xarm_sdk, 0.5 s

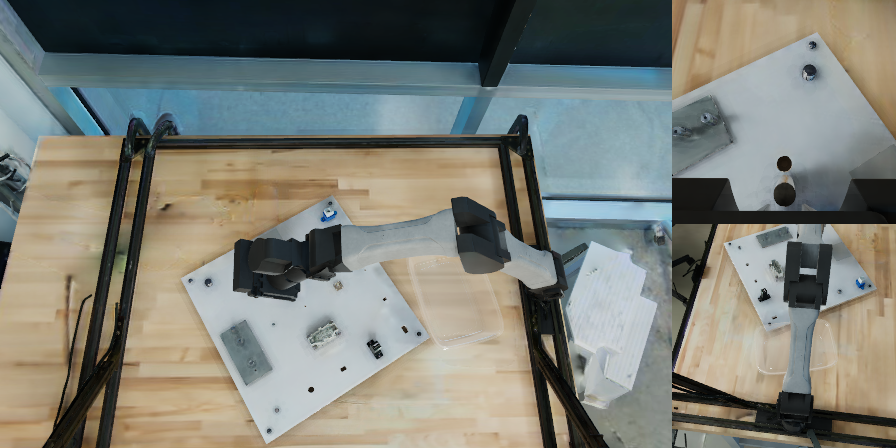R 563 15 56, 58 2 -81, 4 -100 0, 27. Camera 451 300 1072, -1 -39 -92, -100 0 1
arm.set_servo_cartesian([563.1, 15.2, 56.4, 179.7, -35.6, 2.5])
arm.set_gripper_position(309)

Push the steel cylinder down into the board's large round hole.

arm.set_servo_cartesian([593.5, 17.2, 82.9, 180.1, -46.1, 2.1])
arm.set_gripper_position(317)
